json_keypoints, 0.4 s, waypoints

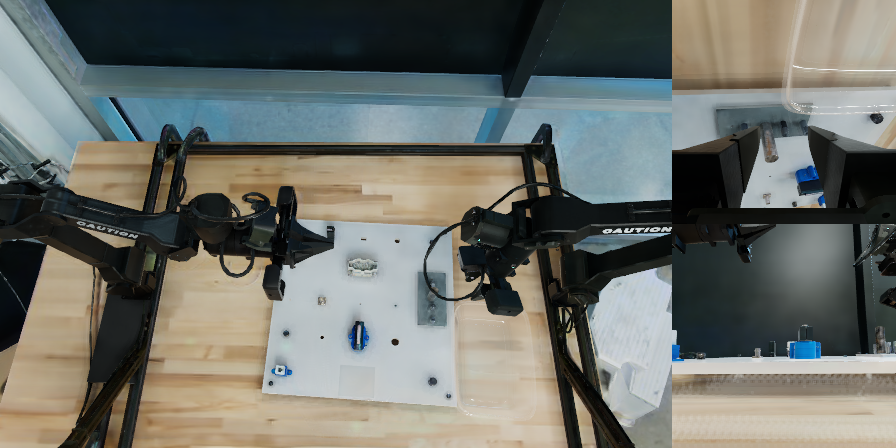R 214 21 114, 31 23 -92, -9 97 21, 38. Camera 453 326 1033, 3 -43 -90, -100 -3 -2
{"arm": {"points": [176.1, -5.7, 224.3, 216.4, -7.0, 107.6, 210.9, 49.6, 119.6]}}

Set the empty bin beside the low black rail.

{"arm": {"points": [137.8, -10.7, 202.2, 160.7, -0.5, 81.1, 164.3, 55.5, 101.2]}}
